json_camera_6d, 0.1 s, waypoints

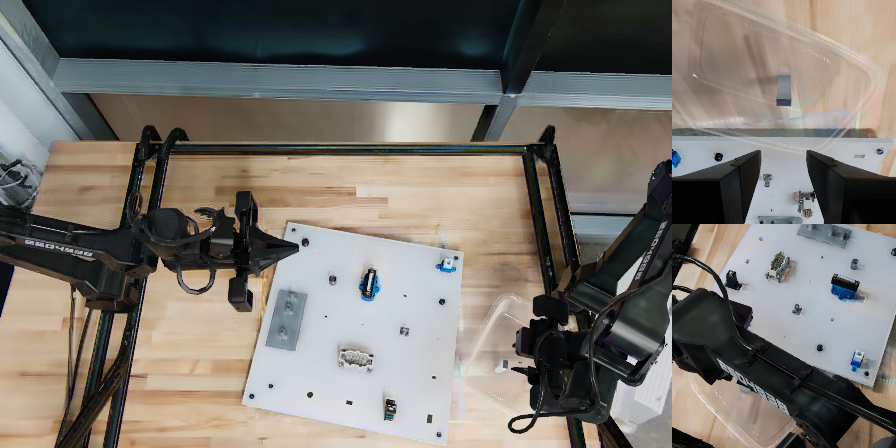R 319 234 884, -40 31 86, -19 89 -41, 36. Camera 1025, 0 -42 -91
{"arm": {"position": [0.319, 0.234, 0.884], "rotation": [0.896, 0.328, 0.299, -0.192, 0.893, -0.407], "gripper": 0.036}}

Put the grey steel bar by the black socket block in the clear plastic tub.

{"arm": {"position": [0.319, 0.230, 0.876], "rotation": [0.896, 0.327, 0.300, -0.193, 0.896, -0.400], "gripper": 0.035}}
